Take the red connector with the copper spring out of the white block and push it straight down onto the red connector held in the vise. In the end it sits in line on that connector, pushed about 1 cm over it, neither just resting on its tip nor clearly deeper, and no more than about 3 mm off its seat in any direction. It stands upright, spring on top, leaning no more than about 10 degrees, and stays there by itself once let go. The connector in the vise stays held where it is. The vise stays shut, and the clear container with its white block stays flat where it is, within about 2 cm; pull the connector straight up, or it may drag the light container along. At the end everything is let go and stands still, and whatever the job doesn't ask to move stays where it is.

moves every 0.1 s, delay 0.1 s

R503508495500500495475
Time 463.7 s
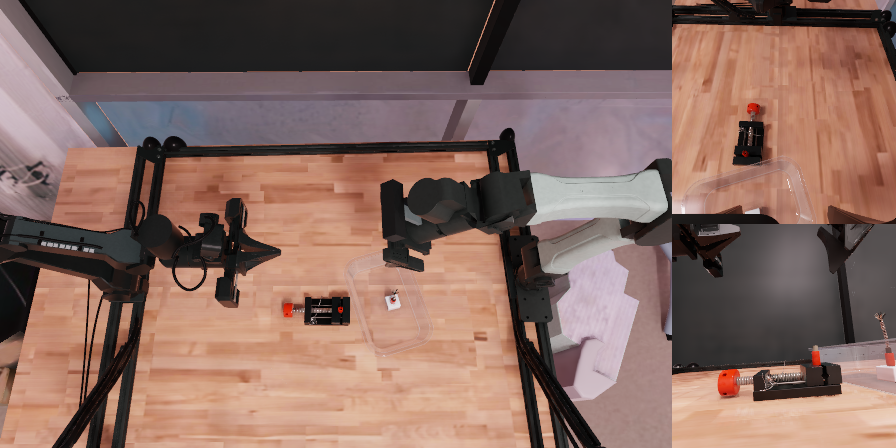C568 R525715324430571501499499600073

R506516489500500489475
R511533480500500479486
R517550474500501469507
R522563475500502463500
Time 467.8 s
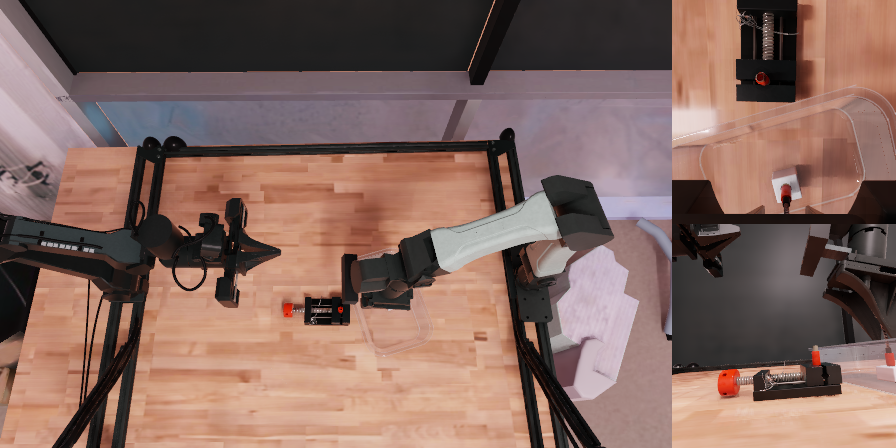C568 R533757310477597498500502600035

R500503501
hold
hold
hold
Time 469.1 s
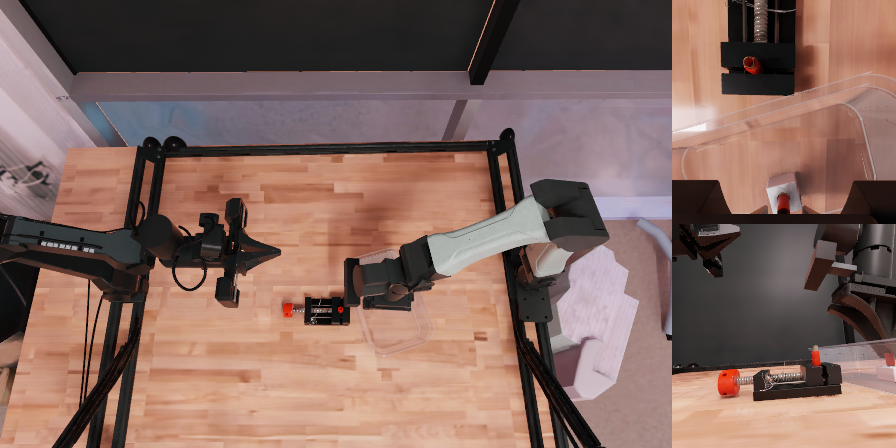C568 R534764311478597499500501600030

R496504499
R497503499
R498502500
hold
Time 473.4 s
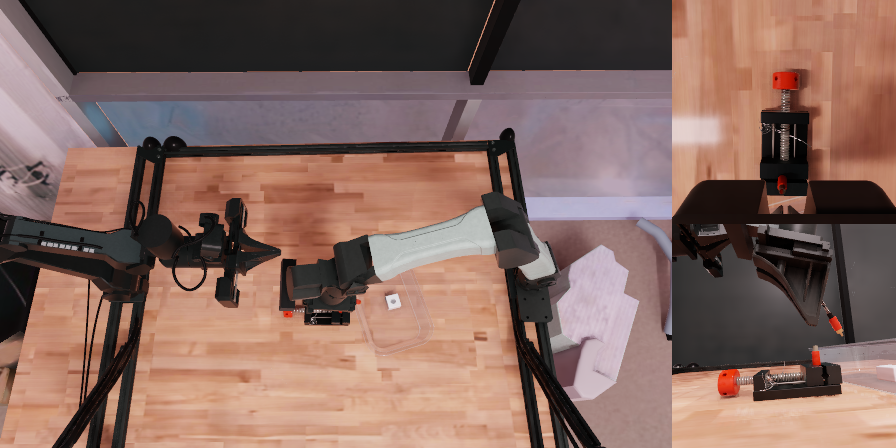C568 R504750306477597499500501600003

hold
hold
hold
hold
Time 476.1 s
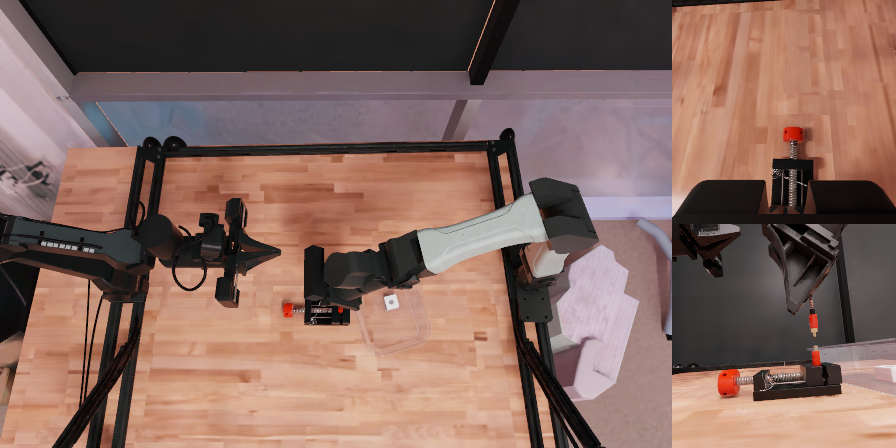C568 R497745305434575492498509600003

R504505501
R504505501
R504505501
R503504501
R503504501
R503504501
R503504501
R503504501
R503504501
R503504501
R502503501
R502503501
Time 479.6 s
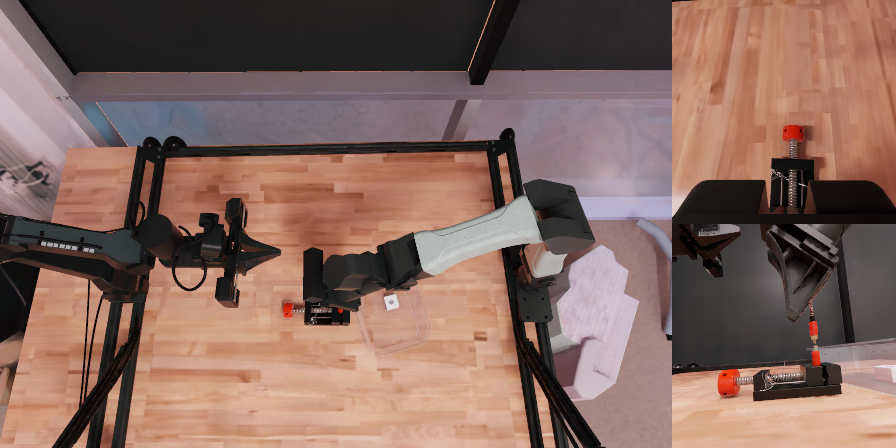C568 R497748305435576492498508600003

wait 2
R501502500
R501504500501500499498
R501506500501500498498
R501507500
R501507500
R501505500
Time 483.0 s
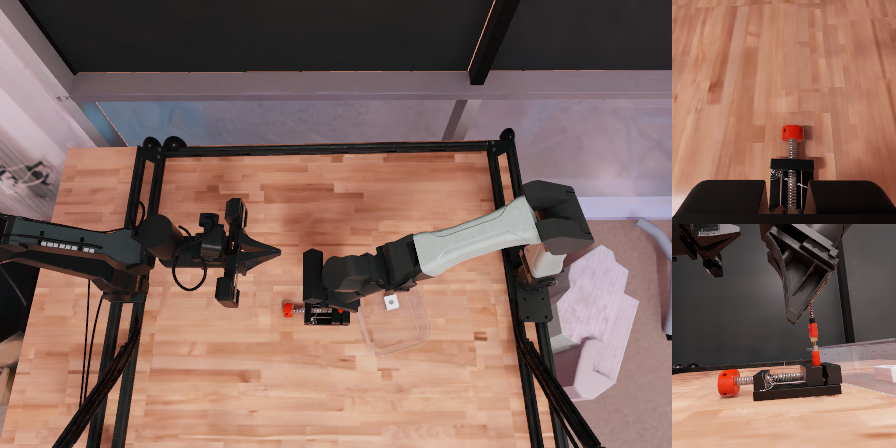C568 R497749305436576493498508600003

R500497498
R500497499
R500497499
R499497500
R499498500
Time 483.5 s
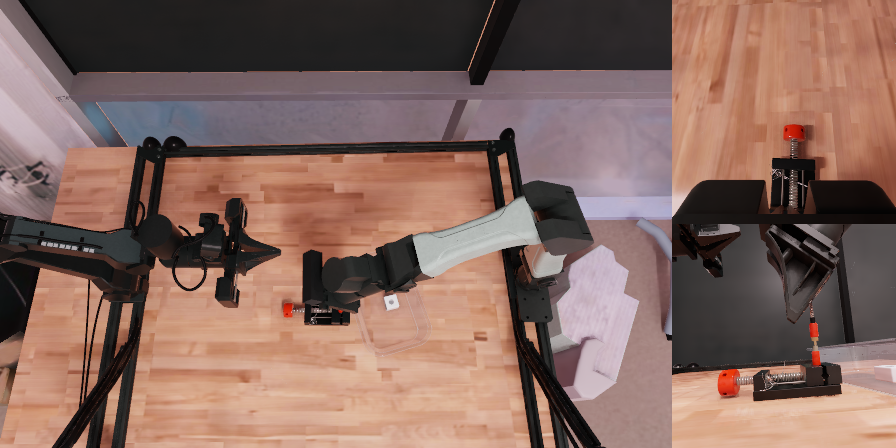C568 R497748304436577493498508600003

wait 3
R500499499
hold
R500500499
hold
R500502499
R500503499500500499498
R500505499
R500506499
R500506499
R500505499
R500504499
R500504499
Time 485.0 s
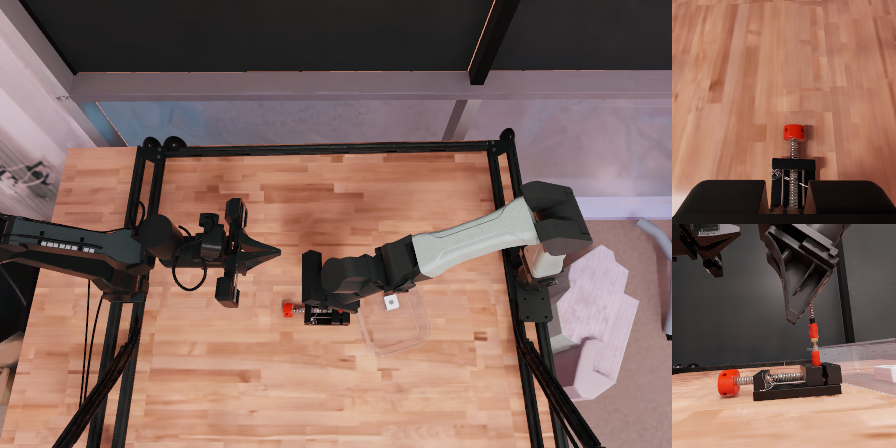C568 R497749304436577493498508600003

R500504499
R500503499
R500503499
R501502499
R501502500
R501502500
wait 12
R500500500
hold
hold
hold
R500500500499500501498
R501501501498500502498
R501501501498500503498
R500500500500500500498
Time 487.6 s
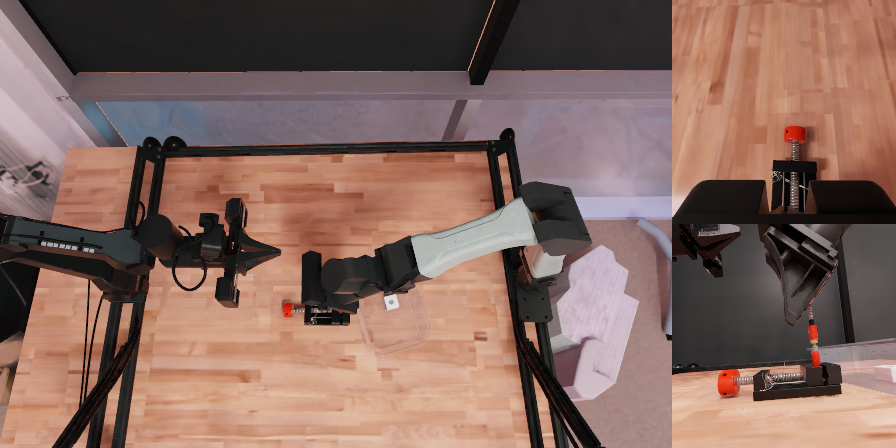C568 R496749304435575493498508600003

R500500500500500500498
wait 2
R501500501
R501501502
R502501502
R502502503
R502504503
R502506503
R502509502
R503510502
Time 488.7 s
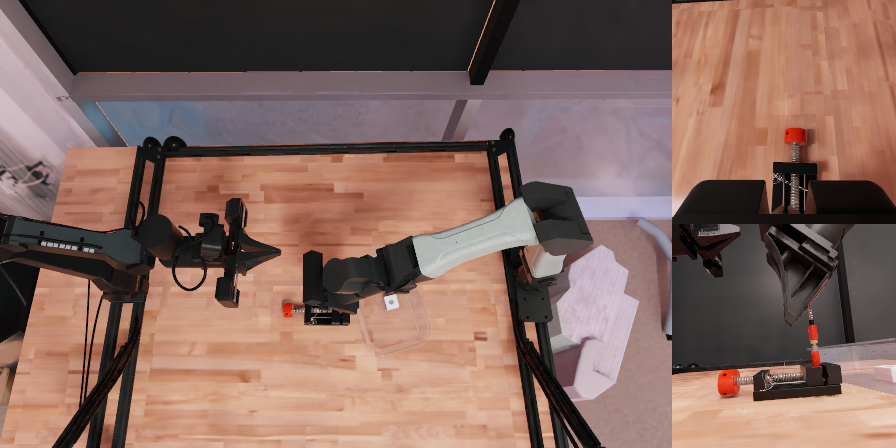C568 R496749304434575493498508600003

R503513503
R504514503
R500500500500500500498
R500500500
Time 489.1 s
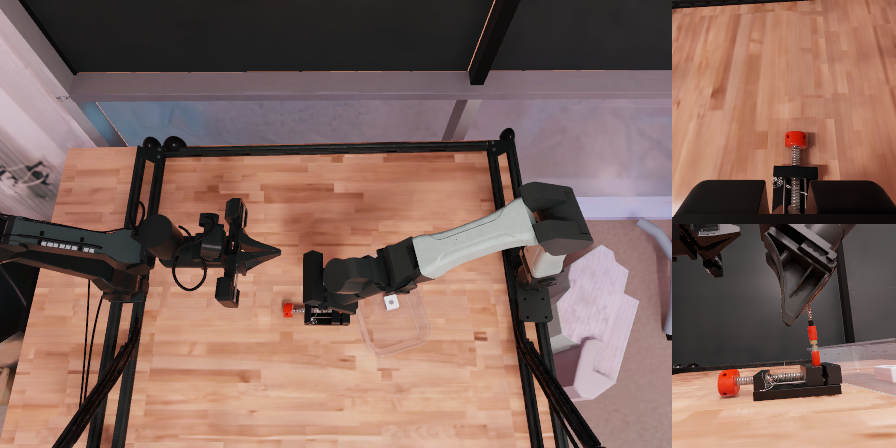C568 R495750304433573492498508600003

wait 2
R502500501500500500498
R502500502499500501498
R503500502499500502498
R504501503498500503498
R505501503498500504498
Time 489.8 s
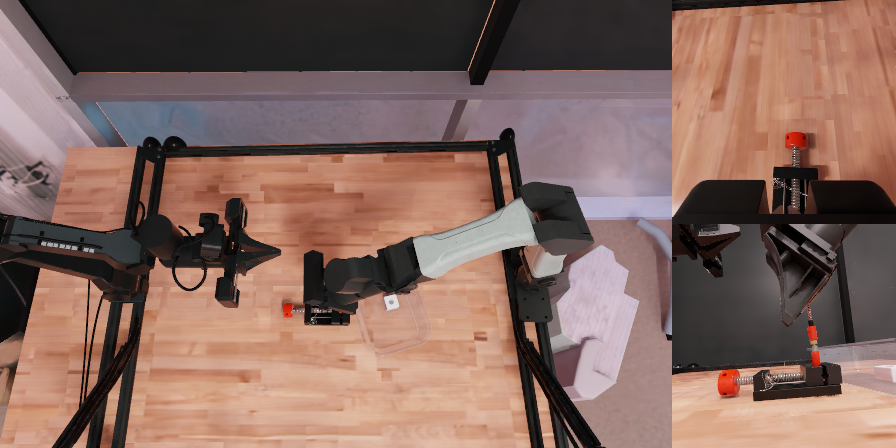C568 R495750304431572492498509600003

R505501504498500504498
R505502504498500503498
R505502503
R505501503
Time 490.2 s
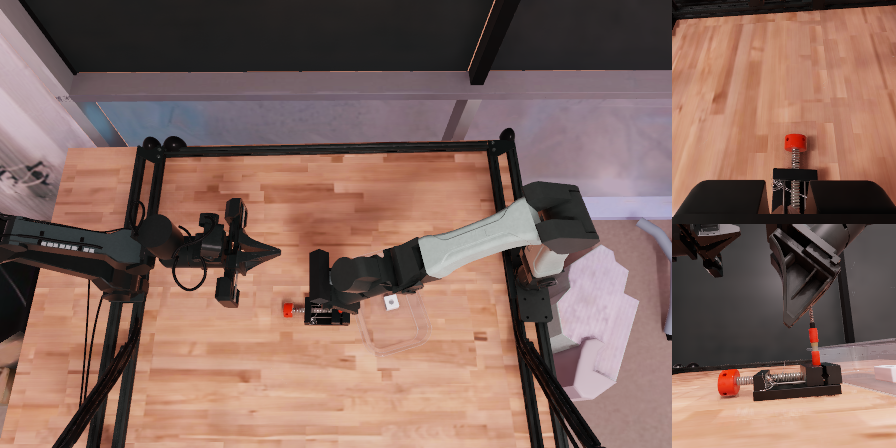C568 R495750304428569492498509600003

R505500503
R506500503
R506500503
R506500503
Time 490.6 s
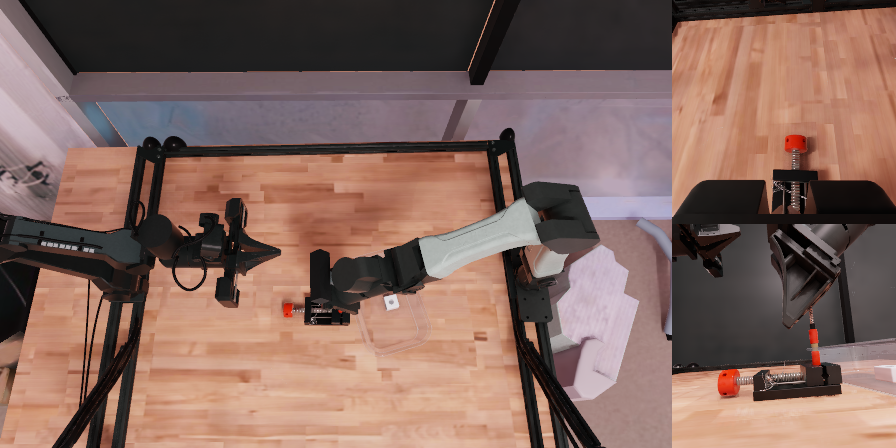C568 R495750304428568492497509600003

R506500503
R506500503
R506500503
R507501504
R508501505
R508502505
R509503506
R509504505
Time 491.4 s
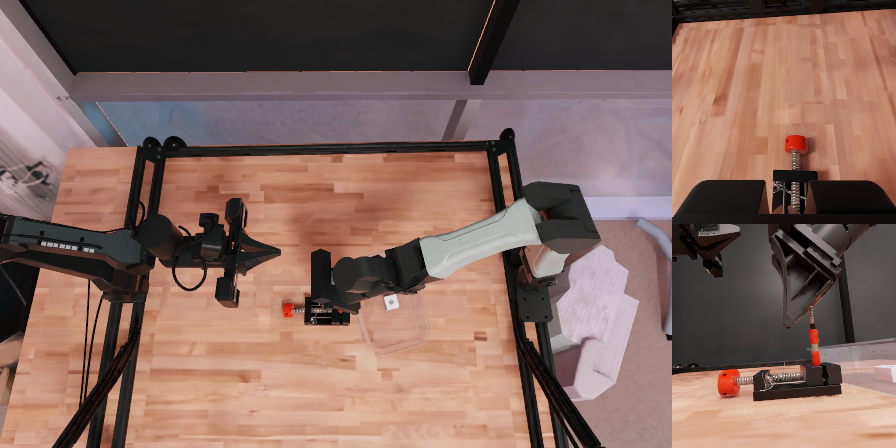C568 R495750304427568492497510600003

R509505505
R509505504
R509504504
R508502503
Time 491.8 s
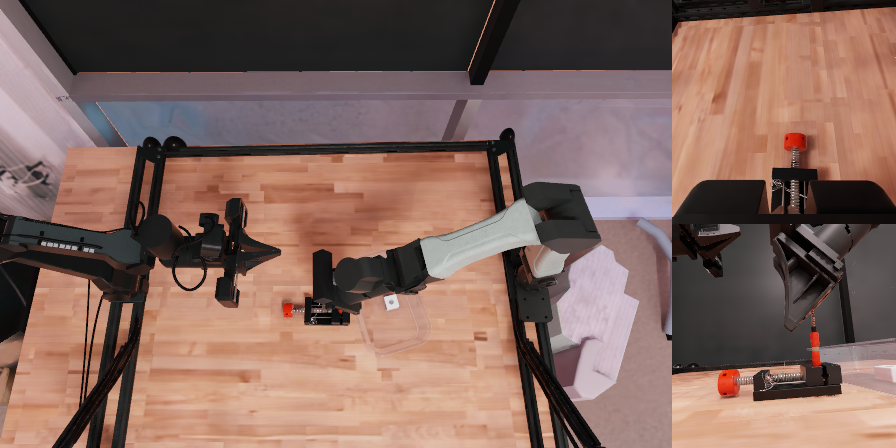C568 R496751304427568492497510600003

R507500503
R507501503
R507501503
R507501502
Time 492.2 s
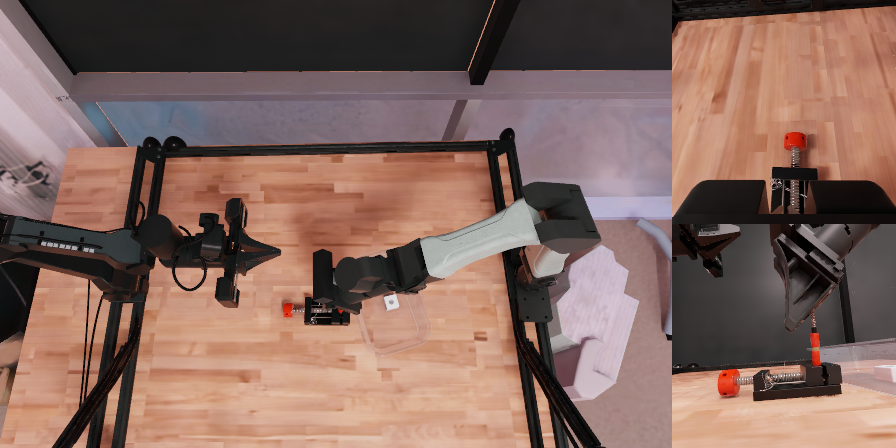C568 R496751304427568491497510599003

R507501502
R506501502
R506501502
R505501502
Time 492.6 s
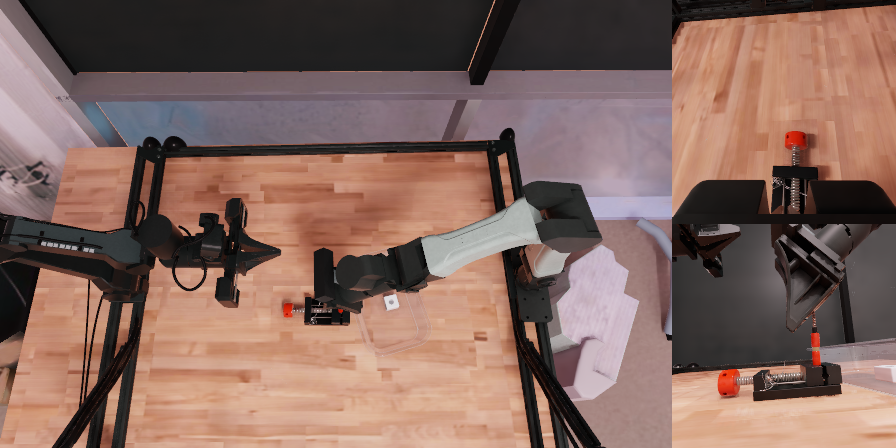C568 R496751305427568490497511599003

R505501502
R505501501
R504501502
R502501501
R500500501
R500500501500500499532
R500500501500500499532
R499500500500500499526
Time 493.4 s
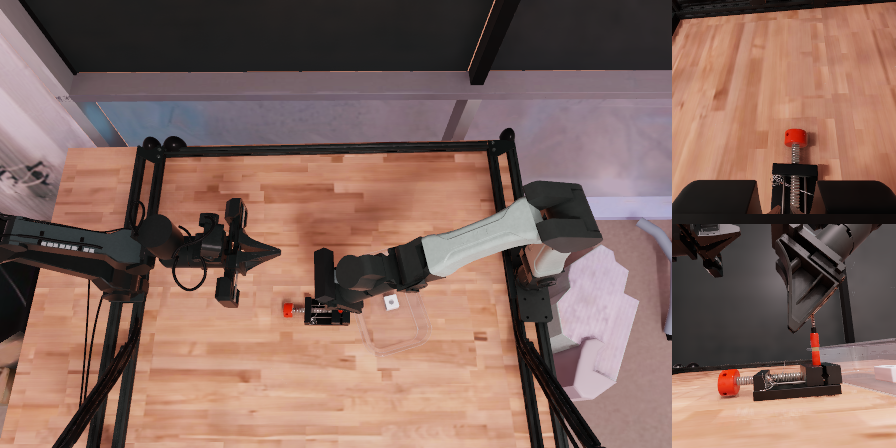C568 R499754305431571490497511599030

R489491500500501505505
R482485499499501508500
R481485499499501509500
R481485499499501509500
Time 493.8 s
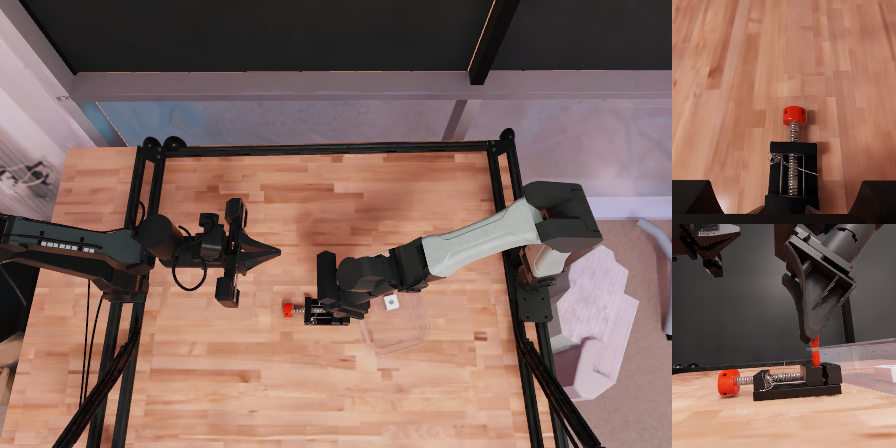C568 R502755305434574490497511599035

R481485499499501509500
R489477499500501508512
R498471500500501506512
R514460501500501504507
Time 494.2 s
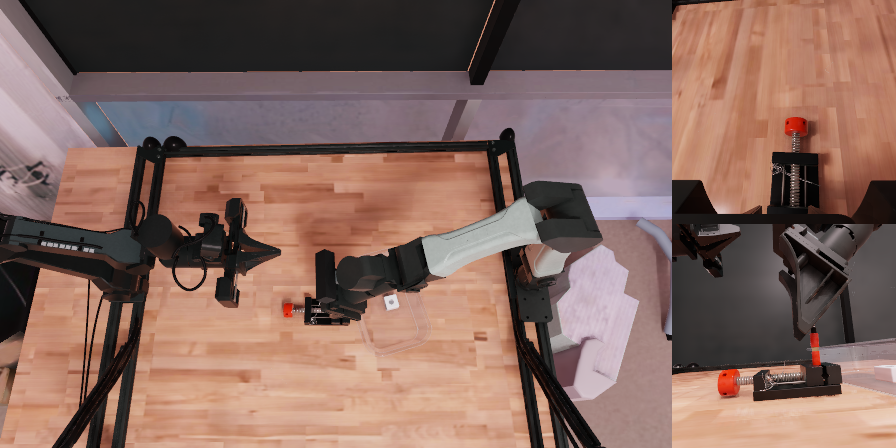C568 R499753305430571489496512599049

R527450501
R535453501
R539464502501501497500
R536484502502501493500
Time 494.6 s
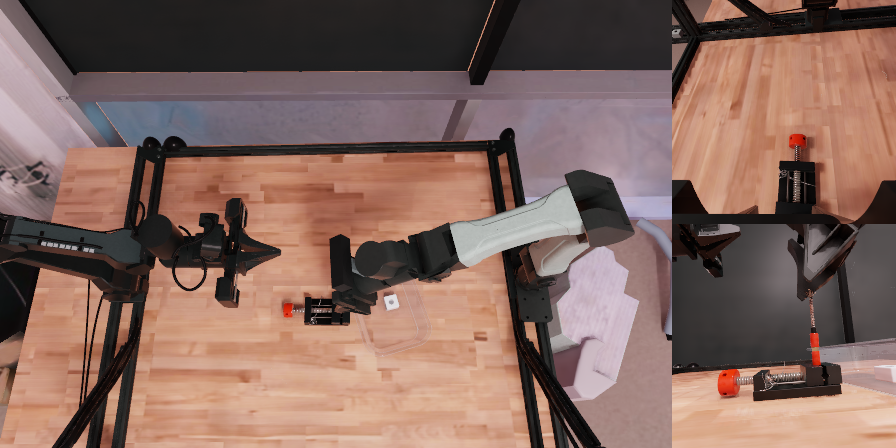C568 R504734305423563488495513599046

R533498501502501491500
R525505500503501492500
R519506499502501493500
R515506499502501495500
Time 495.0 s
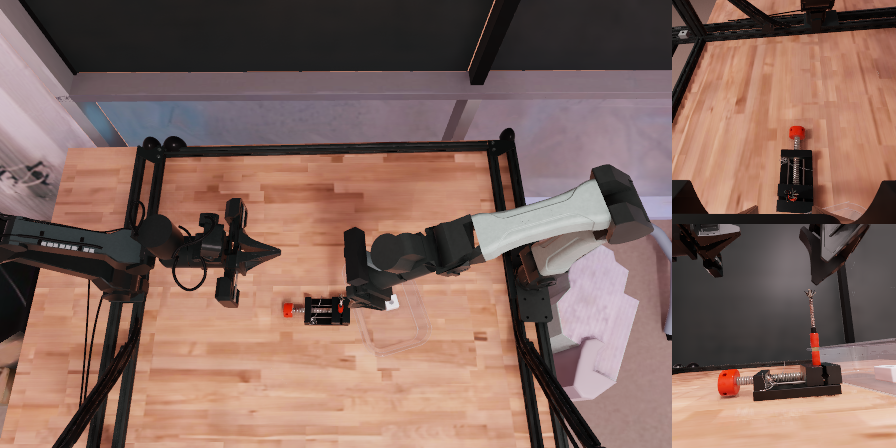C568 R509731306425565488495513599046

R513506500502501495500
R512505500502501496500
R511505499502501496500
R509504499501501497500
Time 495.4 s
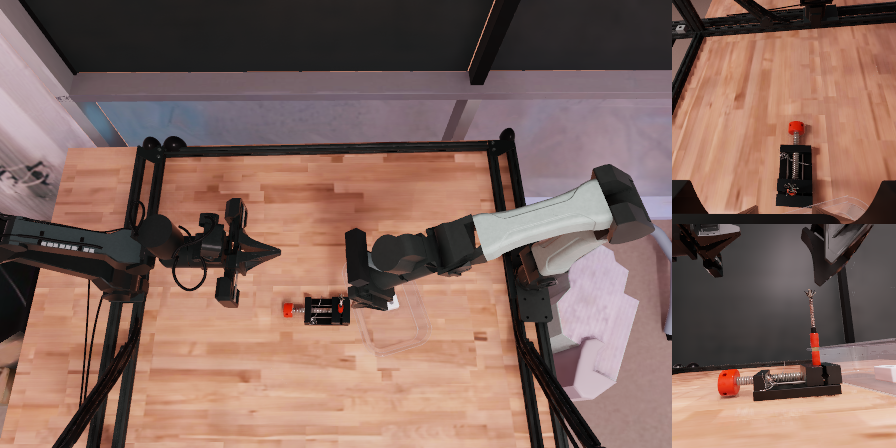C568 R510732305427567489496512599046

R507504500
R504504501
R503504501
R502504500
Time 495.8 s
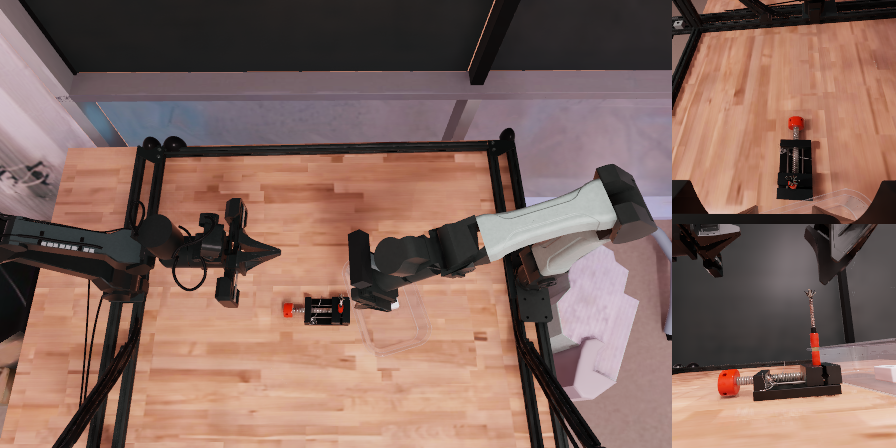C568 R511732305427568490497511599046

R501504500
R501503500
hold
hold
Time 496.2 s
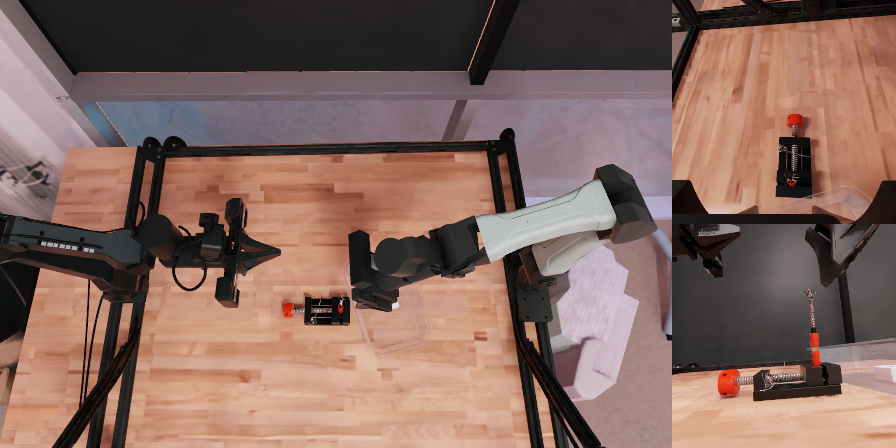C568 R512733305428569490497511599046

hold
hold
hold
hold
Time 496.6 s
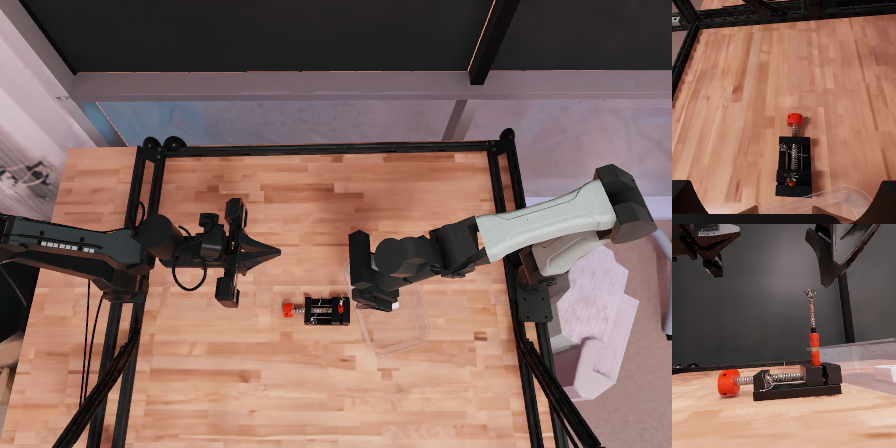C568 R512733305428569490497511599046

hold
hold
hold
hold
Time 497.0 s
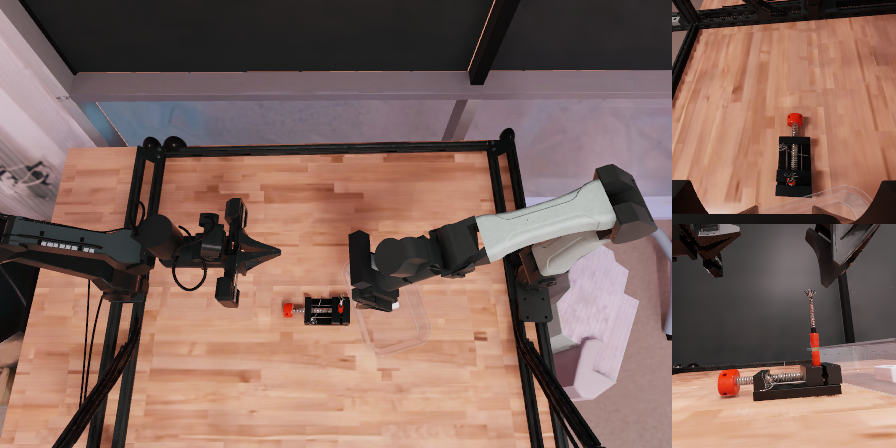C568 R512733305428569490497511599046

hold
hold
hold
hold
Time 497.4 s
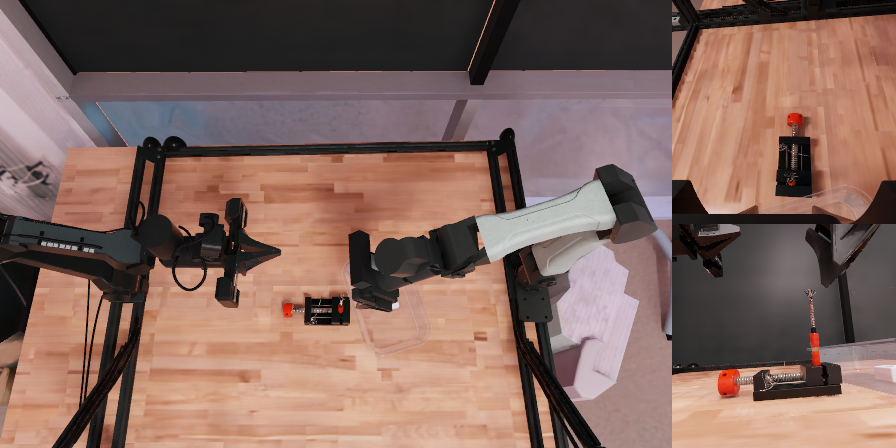C568 R512733305428569490497511599046

done
